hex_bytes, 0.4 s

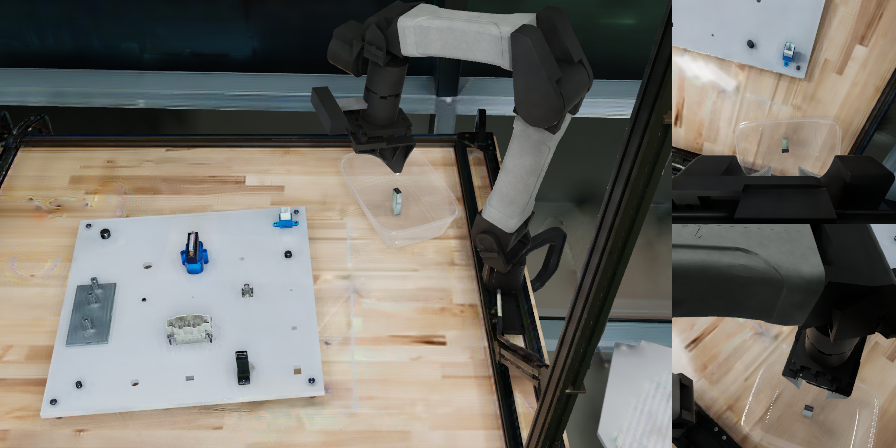R 98 797 996, -12 99 -3, -33 -1 94, 41. Camera 926, 0 69 73, 100 0 0

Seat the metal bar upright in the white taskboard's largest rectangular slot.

7DF8098C682976F7BB6E5
